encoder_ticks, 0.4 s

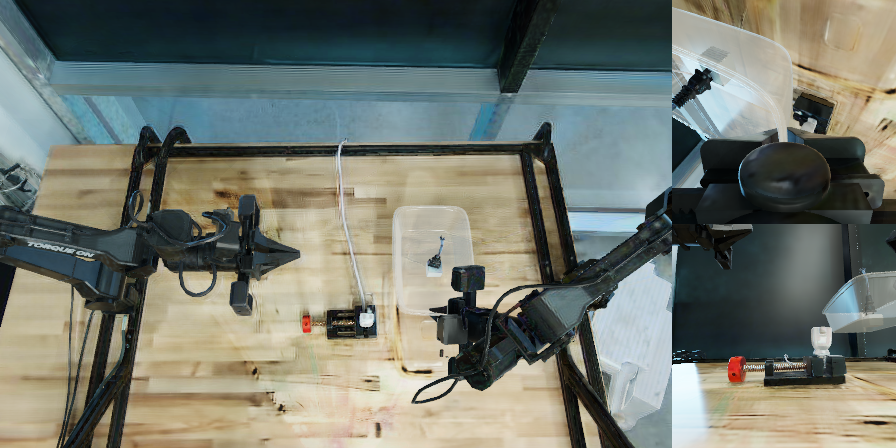R joints 34 80 50 -41 41 18, 296 61 141, 57 -41 -71, 2 88 -48, 5. Camera 469 297 1031, 1 -42 -91, -100 0 -1
2431,2957,2620,1580,2515,2257,5

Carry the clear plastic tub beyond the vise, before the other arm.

2408,3000,2649,1657,2490,2167,0
